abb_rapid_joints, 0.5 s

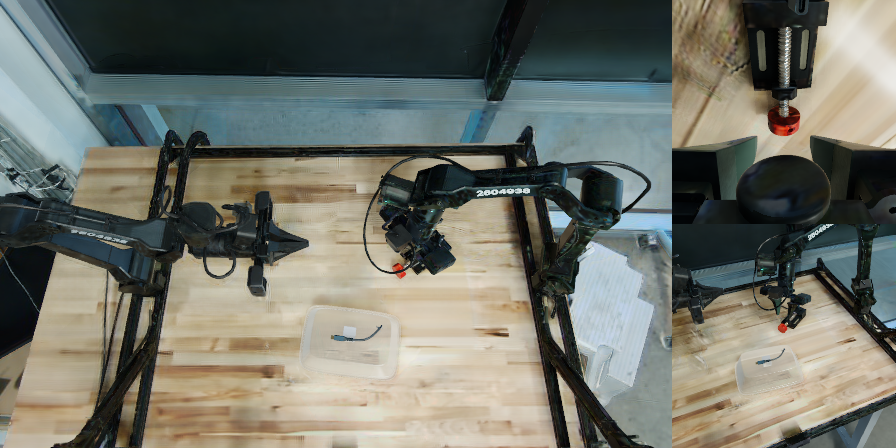R joints -17 99 67 -52 -18 -50, 325 -46 75, 19 27 -94, -56 82 12, 45. Camera 466 324 1030, 2 -43 -90, -100 0 -2
MoveAbsJ [-17.4,98.9,66.8,-51.8,-18.1,-49.9], vmax, fine, tool0;
g_MoveTo 44.7;

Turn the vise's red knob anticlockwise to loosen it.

MoveAbsJ [-0.1,83.5,39.7,-17.9,8.5,-40.1], vmax, fine, tool0;
g_MoveTo 46.0;
